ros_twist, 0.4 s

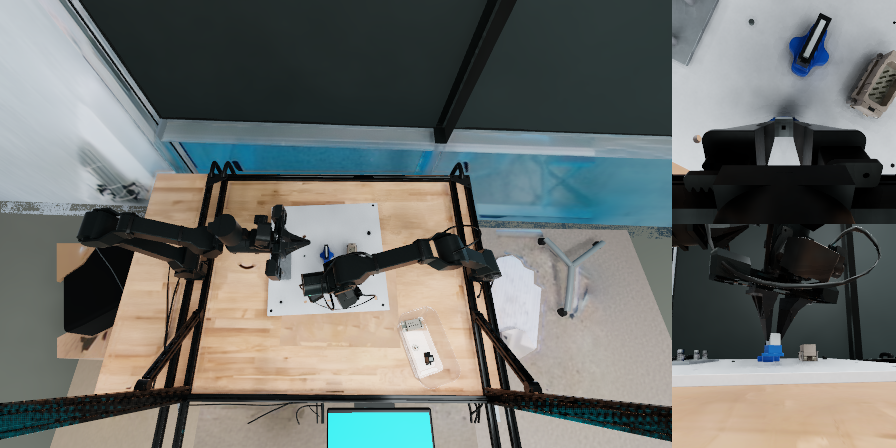R 479 36 78, 17 -29 -94, -87 -50 0, 16. Camera 463 303 1044, 0 -42 -91, -100 -2 0

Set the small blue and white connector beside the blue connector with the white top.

twist: {linear: {x: 0.001, y: -0.001, z: -0.016}, angular: {x: 0.00, y: 0.00, z: 0.00}}
gripper: {position: 0.000}
